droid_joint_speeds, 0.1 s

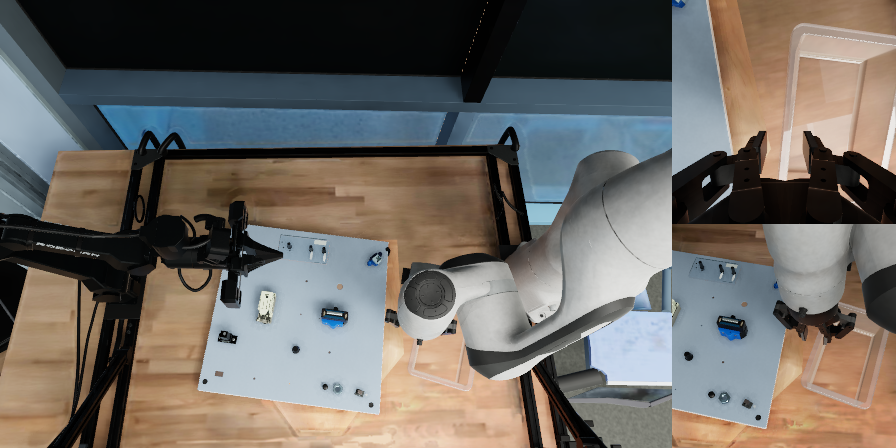R joints -12 -13 40 -168 17 149 68, 272 115 105, -12 -6 -99, -97 20 11, 33. Camera 450 305 1070, -1 -40 -92, -100 0 1

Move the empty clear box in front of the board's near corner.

[0.04, -0.09, -0.04, -0.08, 0.18, -0.01, 0.02, 0.61]
